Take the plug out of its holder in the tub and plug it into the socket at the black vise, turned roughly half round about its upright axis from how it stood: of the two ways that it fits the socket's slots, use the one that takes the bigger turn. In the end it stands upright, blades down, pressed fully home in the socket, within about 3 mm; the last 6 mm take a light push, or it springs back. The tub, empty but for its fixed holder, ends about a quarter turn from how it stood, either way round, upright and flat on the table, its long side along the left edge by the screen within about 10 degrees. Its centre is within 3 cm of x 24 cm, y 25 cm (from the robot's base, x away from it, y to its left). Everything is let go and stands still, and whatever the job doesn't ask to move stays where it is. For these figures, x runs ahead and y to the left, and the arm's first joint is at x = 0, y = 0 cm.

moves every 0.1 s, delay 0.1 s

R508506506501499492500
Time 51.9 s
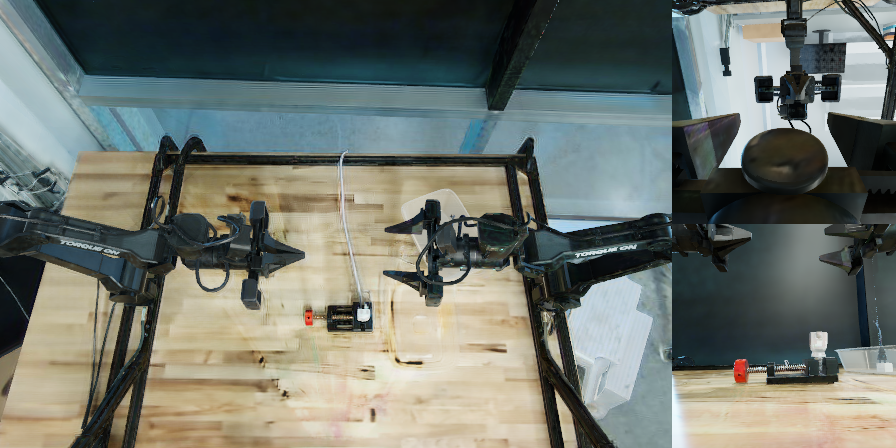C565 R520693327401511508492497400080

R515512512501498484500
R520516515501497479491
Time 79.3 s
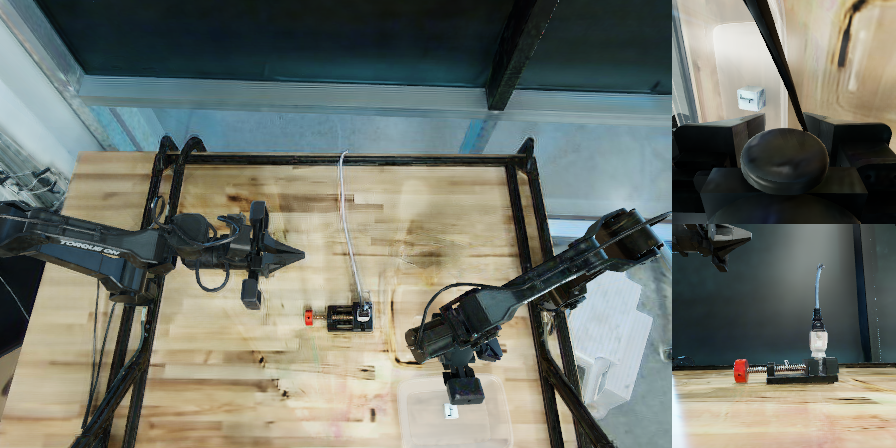C565 R555742280501592462495538592034

R500475511
R500486506
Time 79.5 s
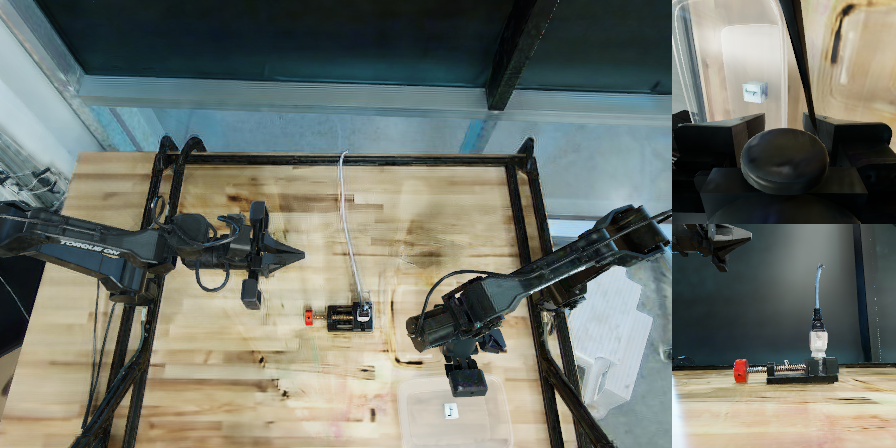C565 R555737282501592462495538592034

R500495502
hold
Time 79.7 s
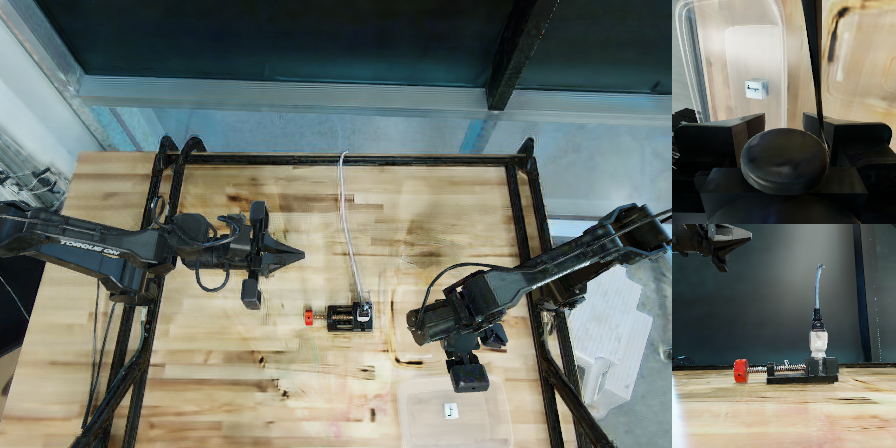C565 R555735283501592462495539592034

hold
hold
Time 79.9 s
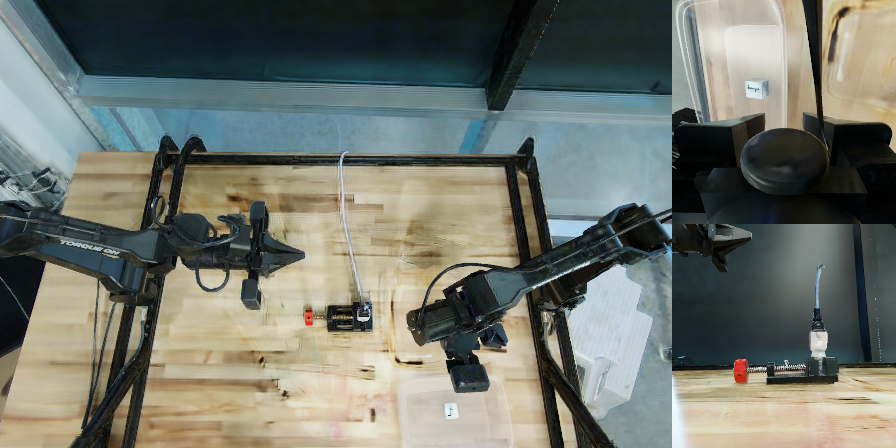C565 R555735283501592462495539592034

hold
hold
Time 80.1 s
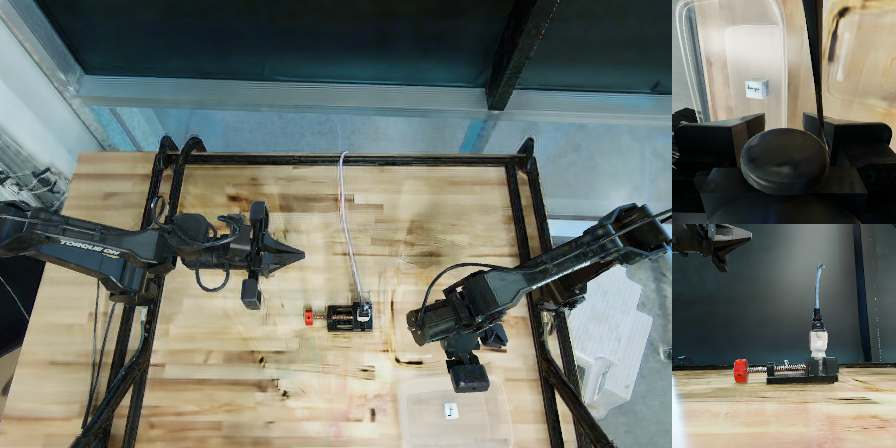C565 R555735283501592461495539592034

hold
hold
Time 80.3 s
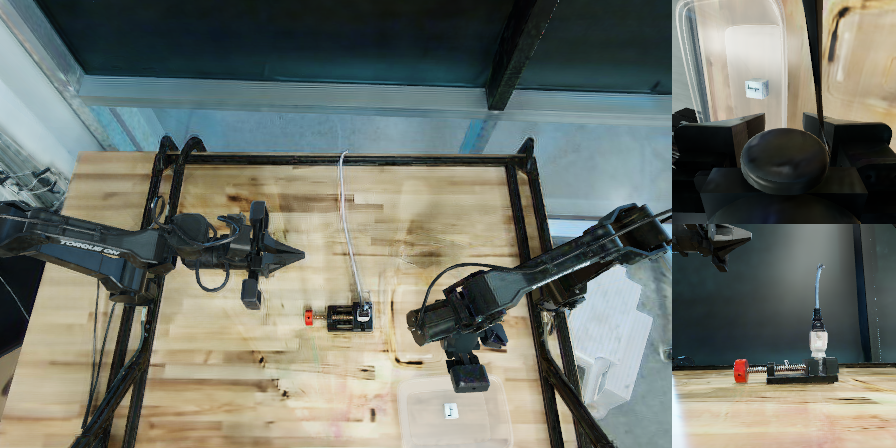C565 R555735283501592461495539592034

hold
hold
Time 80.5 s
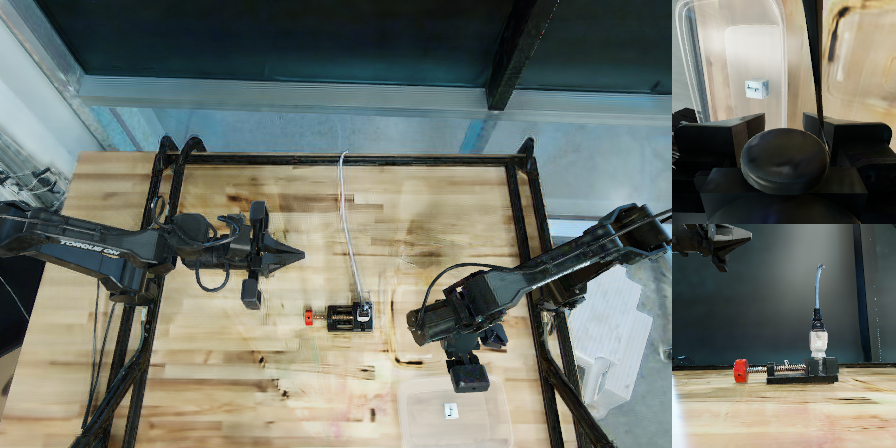C565 R555735283501592462495539592034

hold
hold
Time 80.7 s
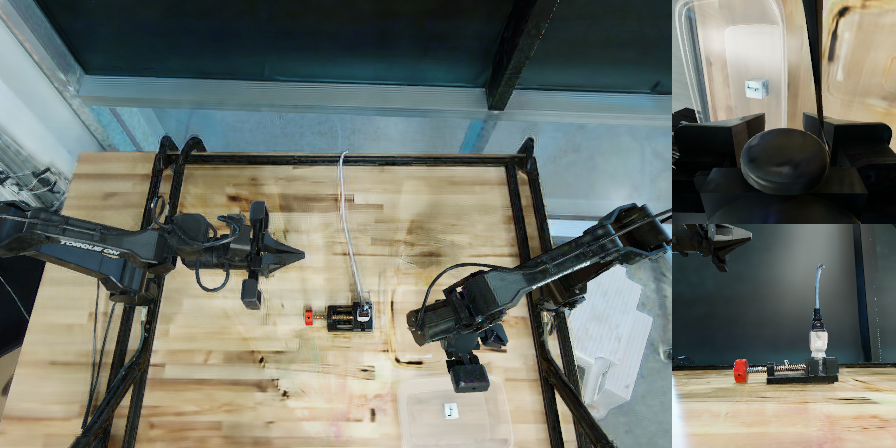C565 R555735283501592462495539592034

hold
hold
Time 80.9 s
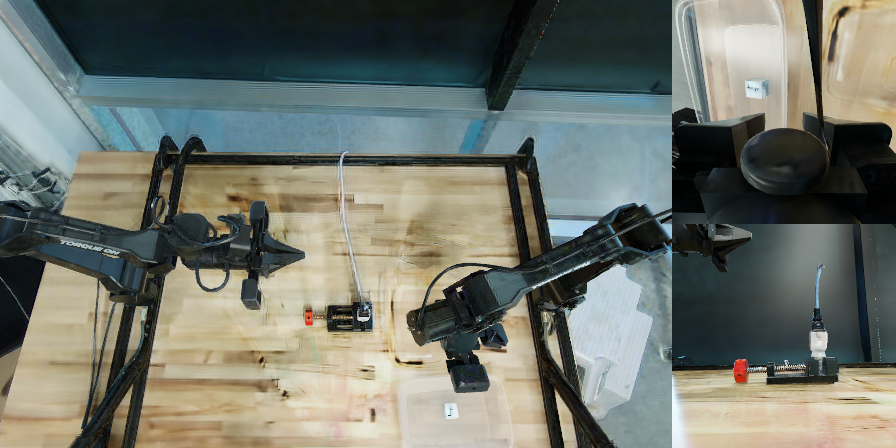C565 R555735283501592462495539592034

done
